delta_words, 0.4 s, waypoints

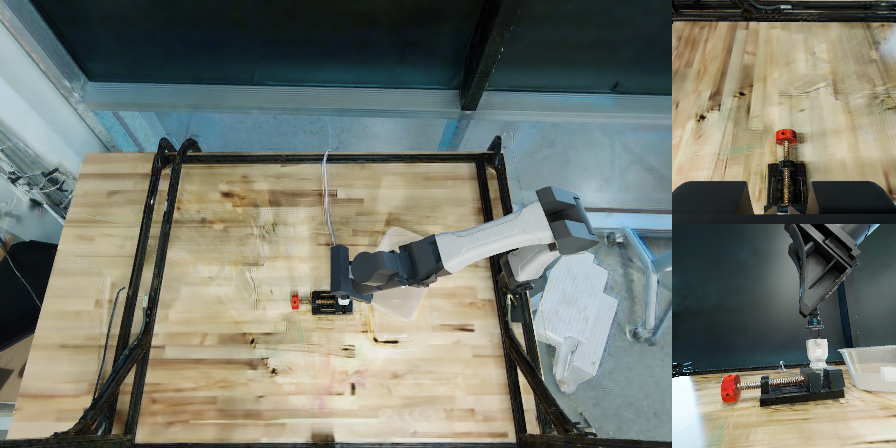R 10 959 260, -75 66 0, 0 0 100, 9. Camera 1080, 0 91 41, 100 0 0

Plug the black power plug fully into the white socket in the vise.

R right 8 down 4 away 1 tipright 2 close 9
